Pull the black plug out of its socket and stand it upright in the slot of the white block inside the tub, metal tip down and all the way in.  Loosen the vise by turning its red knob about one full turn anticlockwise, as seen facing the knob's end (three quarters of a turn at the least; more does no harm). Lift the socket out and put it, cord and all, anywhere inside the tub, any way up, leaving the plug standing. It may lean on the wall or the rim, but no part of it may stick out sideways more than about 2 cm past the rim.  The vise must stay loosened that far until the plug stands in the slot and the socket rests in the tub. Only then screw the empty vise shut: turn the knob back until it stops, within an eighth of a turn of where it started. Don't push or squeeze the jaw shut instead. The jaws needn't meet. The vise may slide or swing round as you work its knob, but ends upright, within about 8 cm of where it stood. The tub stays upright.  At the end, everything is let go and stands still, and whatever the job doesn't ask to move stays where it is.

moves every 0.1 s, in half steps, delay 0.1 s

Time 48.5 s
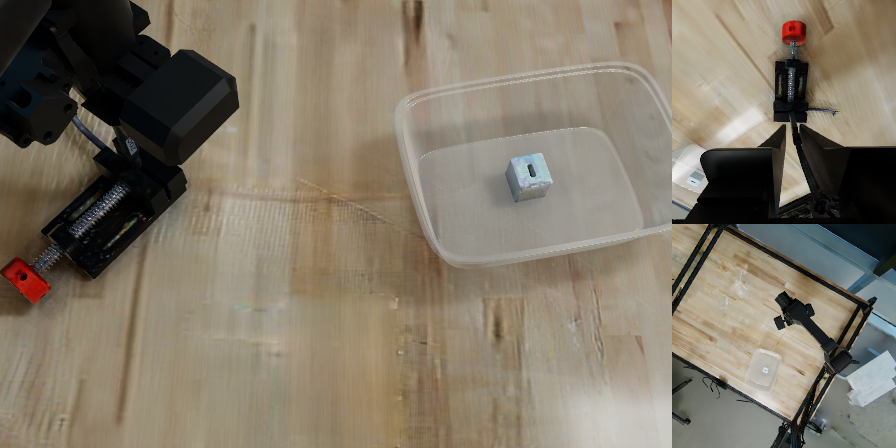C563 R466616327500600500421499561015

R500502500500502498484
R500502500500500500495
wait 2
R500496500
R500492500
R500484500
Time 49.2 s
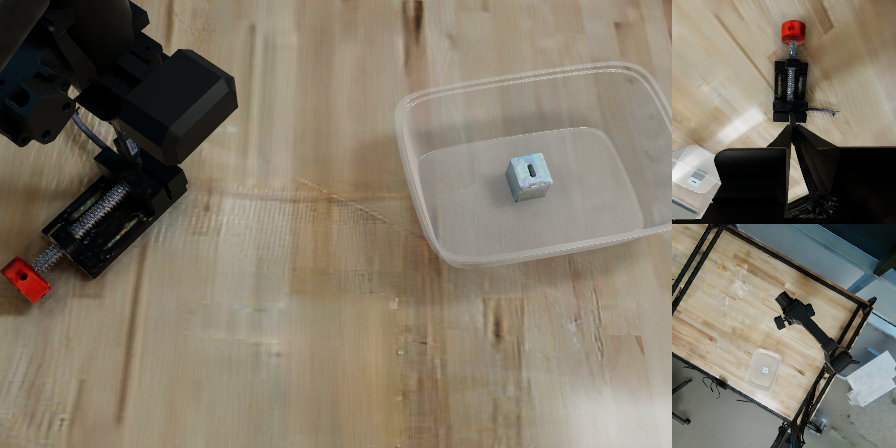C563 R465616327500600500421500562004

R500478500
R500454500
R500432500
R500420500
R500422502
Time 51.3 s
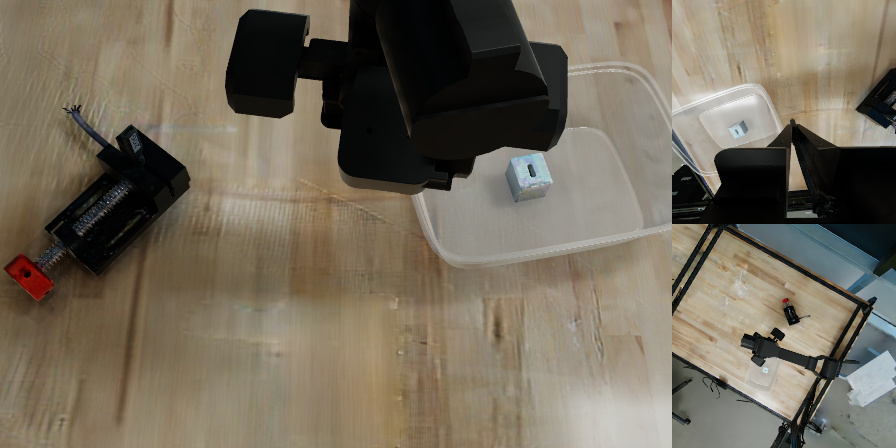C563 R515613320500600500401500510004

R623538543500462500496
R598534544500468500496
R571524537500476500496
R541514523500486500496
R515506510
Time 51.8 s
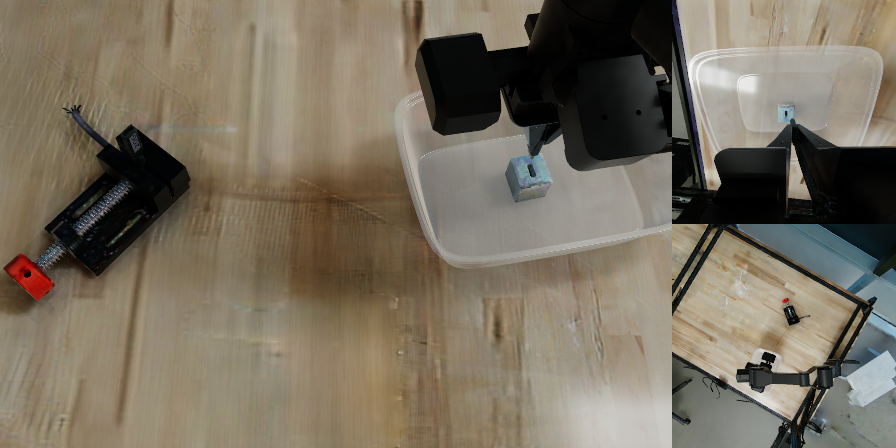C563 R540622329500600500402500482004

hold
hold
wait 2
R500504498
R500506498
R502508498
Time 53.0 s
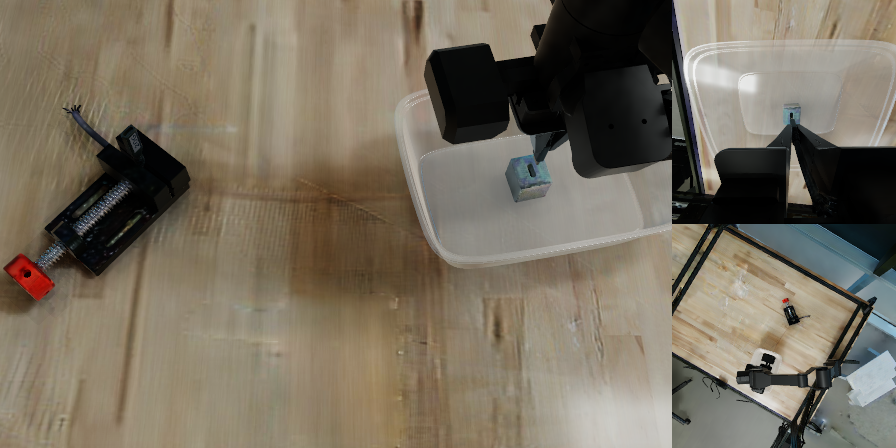C563 R541625329500600500402500482004

R502508498
R500508500
R500508500
R500506500
R500506500
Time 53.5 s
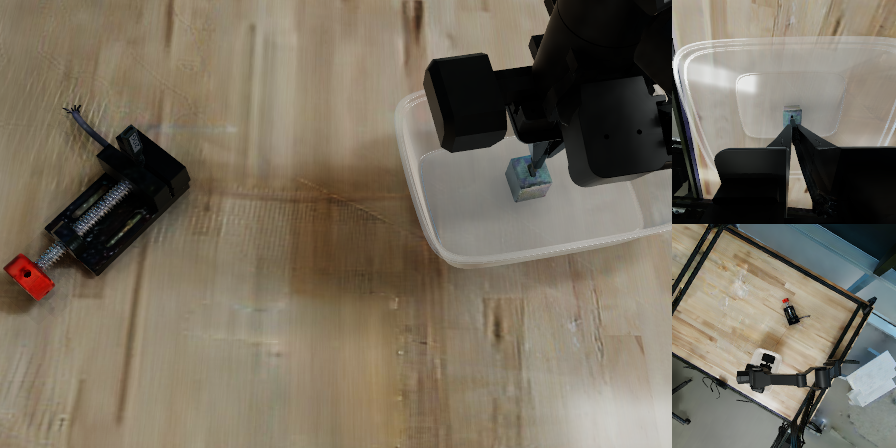C563 R541627329500600500401500483004

R500508500
R500508500
R500510500
R500510500
R500510500
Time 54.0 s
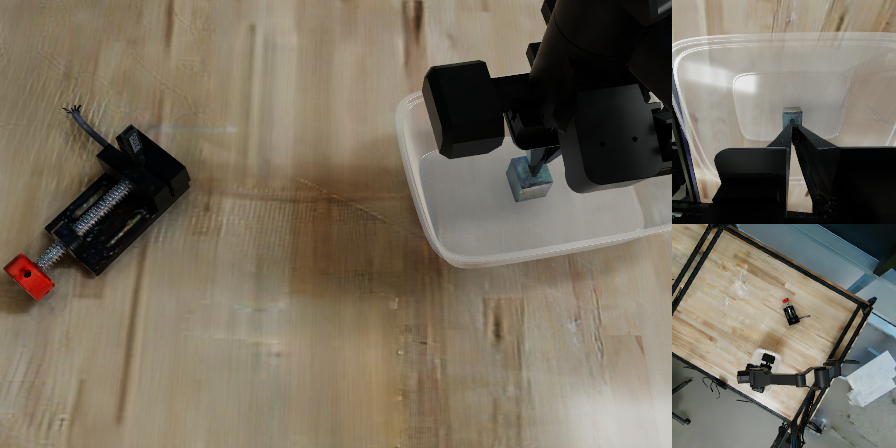C563 R541629329500600500401500483004

R500506500
R500504500
R500506500
R500500500
R500500500
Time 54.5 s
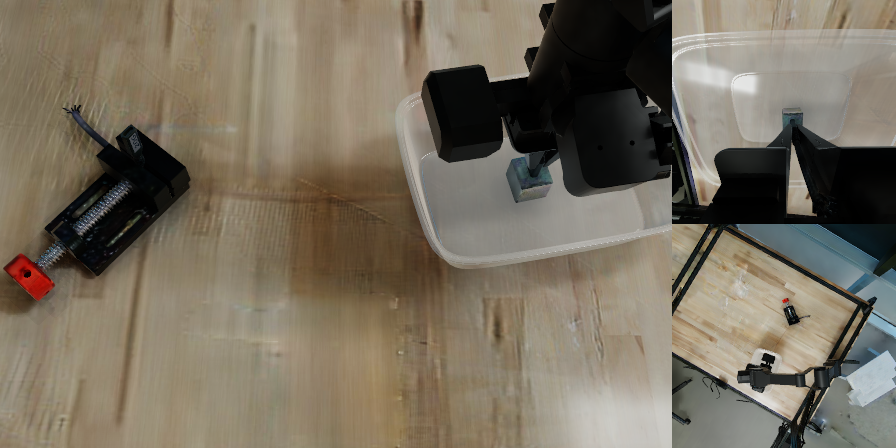C563 R541630329500600500401500483004

hold
hold
hold
R500502500500500500520
R500500500500500500520
R500500500500500500534
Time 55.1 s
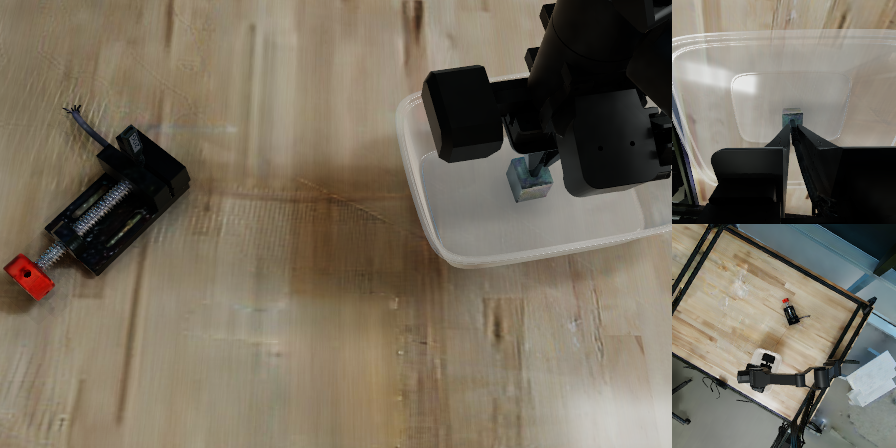C563 R541630329500600500401500483017

R500494500500500500515
R500472500500500500508
R500448500
R500424500
R500412502
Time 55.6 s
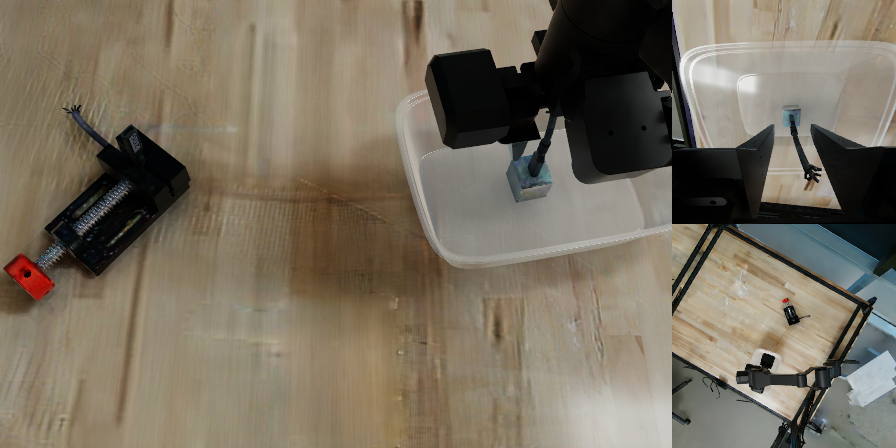C563 R541623329500600500401500483042

R500406502
R500406502
R500444500
R500480500
hold
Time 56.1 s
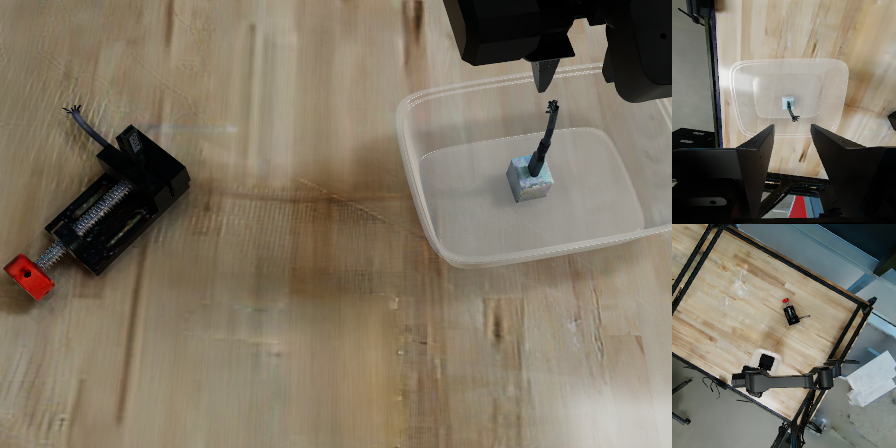C563 R541605329500600500401500483042

hold
R491502491500504502500
R465508466499514506500
R431518432498526512500
R389530408498538518500
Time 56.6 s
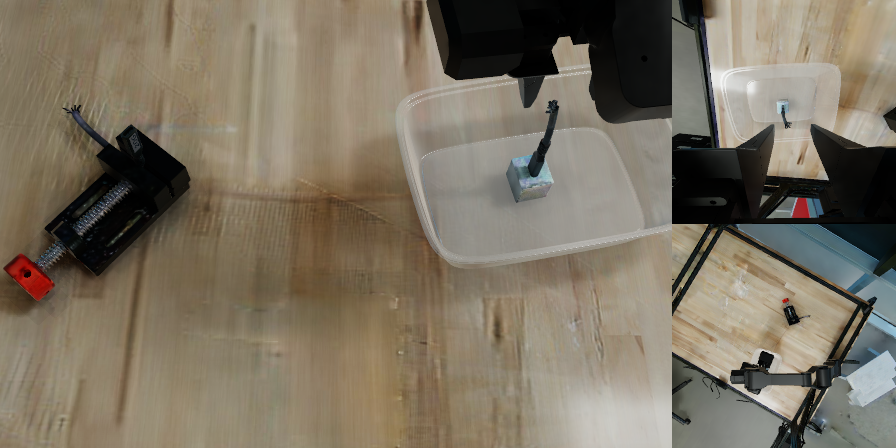C563 R536606324497600500401497489042

R354538398501548524500
R320546402503554526500
R294548420506556528500
R281552444508556527500
R280552470510554527500
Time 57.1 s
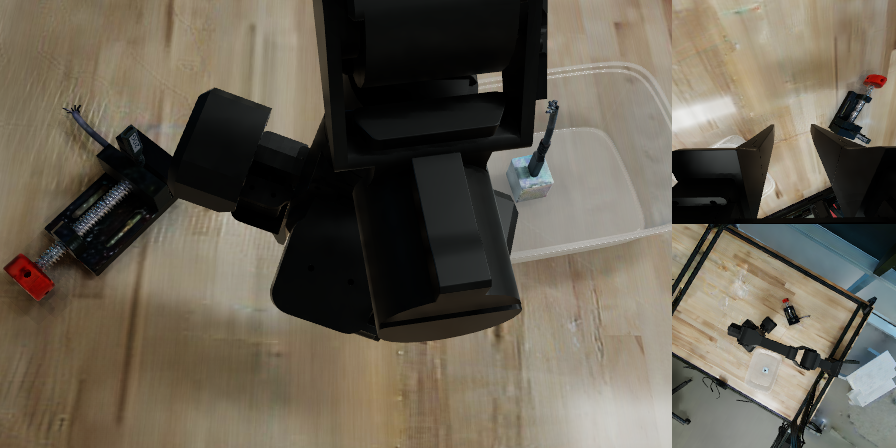C563 R494618302477597508408476531042

R296548494509548525500
R324542513511540519500
R367532519508530513500
R423520514505518507500
R472508506502506504500
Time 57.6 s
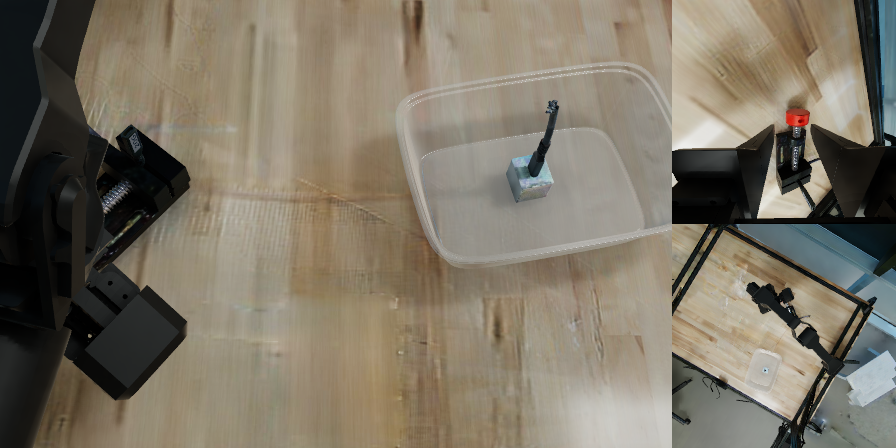C563 R450629303467591526429458557042

hold
hold
hold
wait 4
R501508504
R499514508498500498500
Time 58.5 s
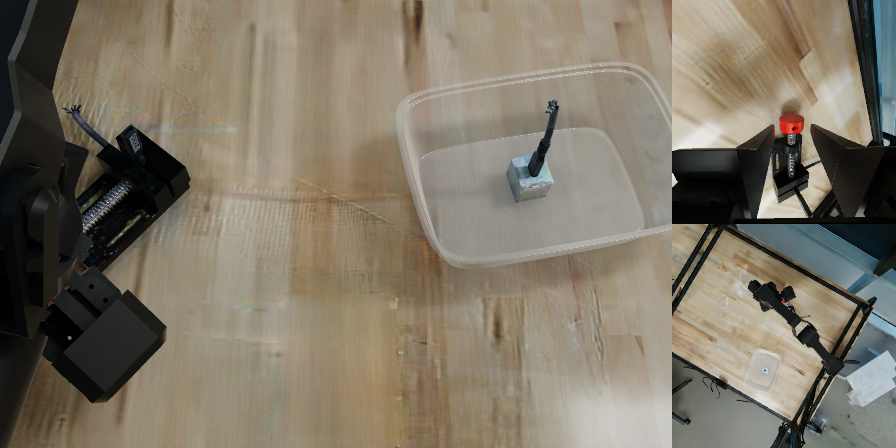C563 R449629303467590527431457558042

R497520508
R495518505
R495518505
R496512502
R498506502
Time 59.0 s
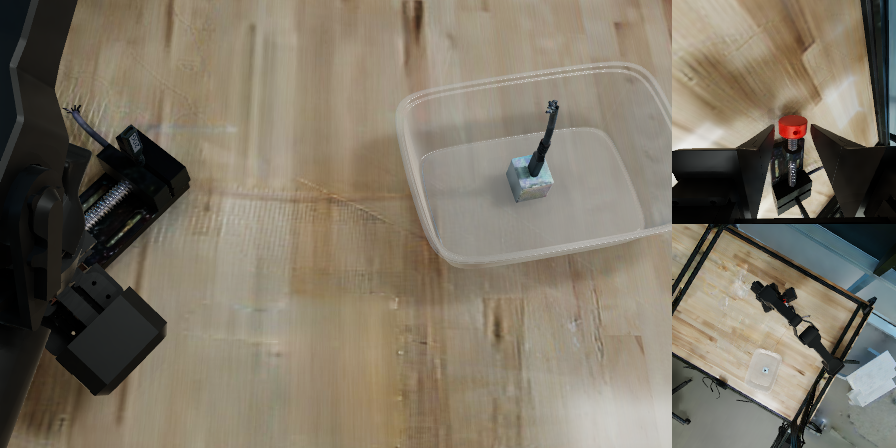C563 R448633305467591527431458558042

R500504502
R500502500500500498485
R498502500500500498485
R500500500490500487495
R500502500481500474495
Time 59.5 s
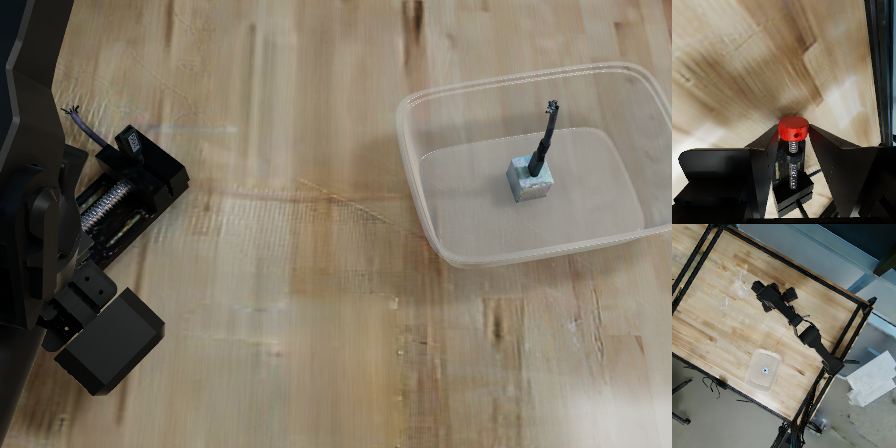C563 R448634305469592526430460559032

R500500498474498467495
R500500498474498469505
R502498498474498469500
R504500498474500469500
R502500498474500467500
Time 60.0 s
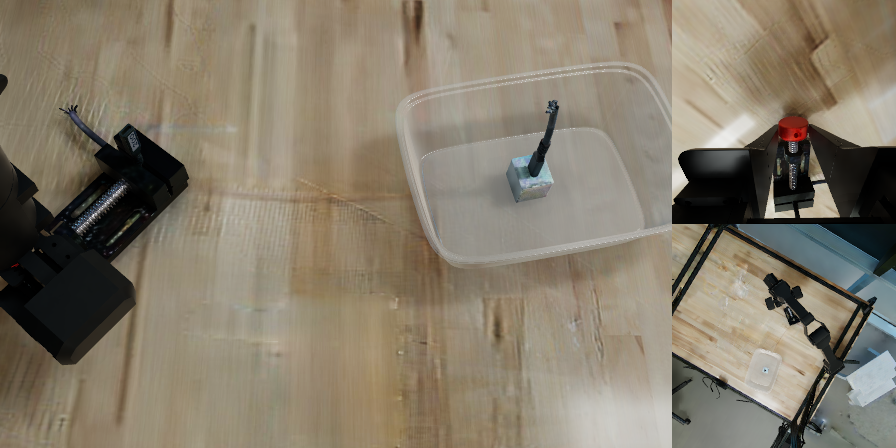C563 R448634305494600505423492564032

R502498500476498467500
R502500500476498469500
R502500498474498469500
R502498500474500469500
R504498499476498467500
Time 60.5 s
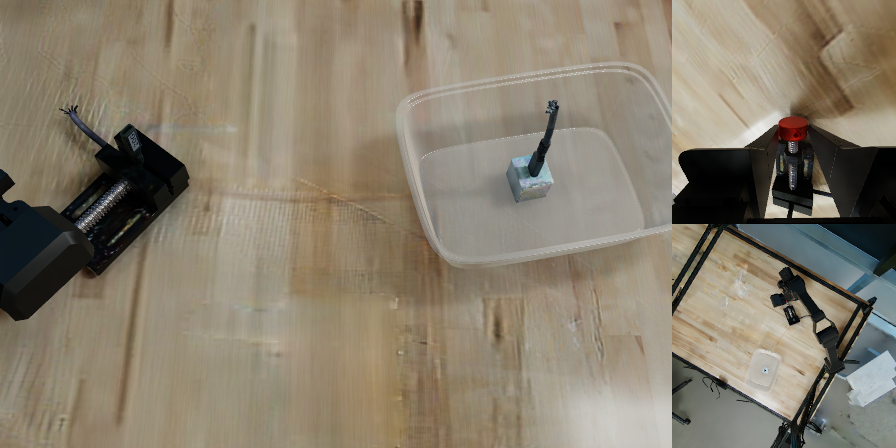C563 R448633305522596483426527562032

R502498498486498482514
R502500498495500495510
R502502500510500513500
R498502502521502525500
R498502500526502533500
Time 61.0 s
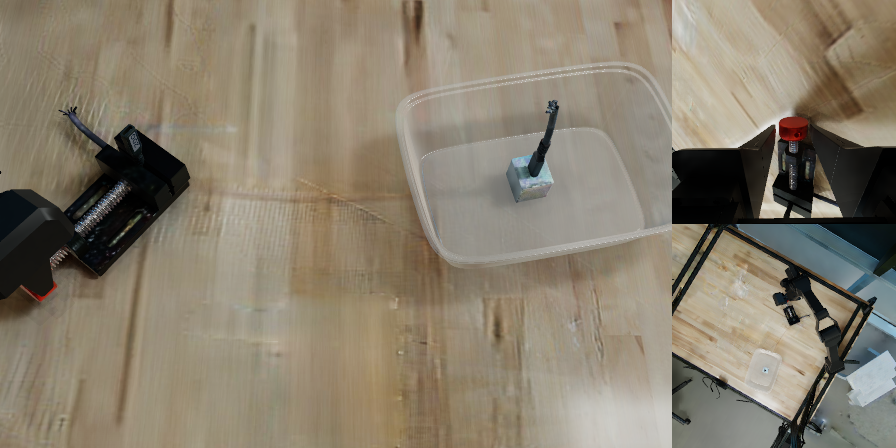C563 R448633305527594479428535560041

R498500500524500533500
R500502500524500531500
R498502500526502531500
R498502502526502531500
R498502502526502531500
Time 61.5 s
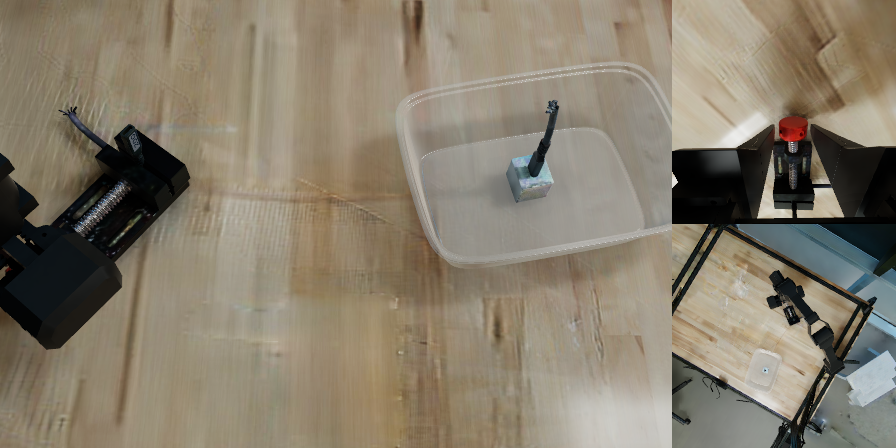C563 R448633305500600501423499564042

R498502502524502531500
R498502500524500533500
R496500501526500533500
R500500502526500531500
R500502502514502518485
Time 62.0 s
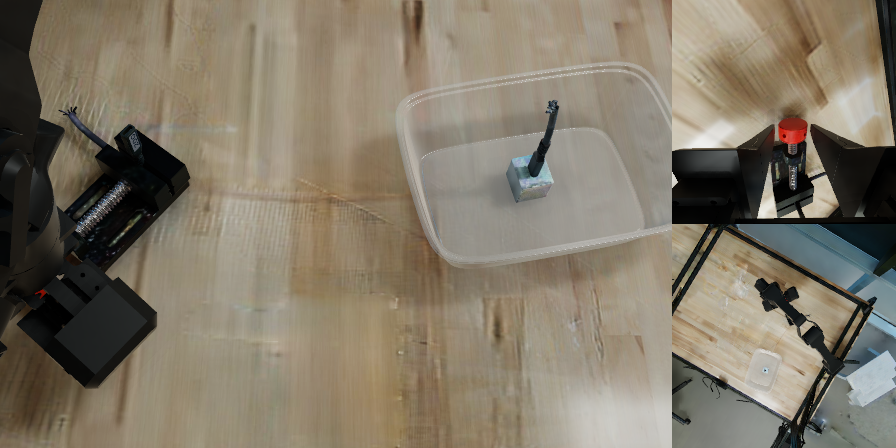C563 R448634305472593522428464559042

R498502500505502505485
R498500498488500485494
R500500500479498475495
R500500500474498469495
R502500498476500469495
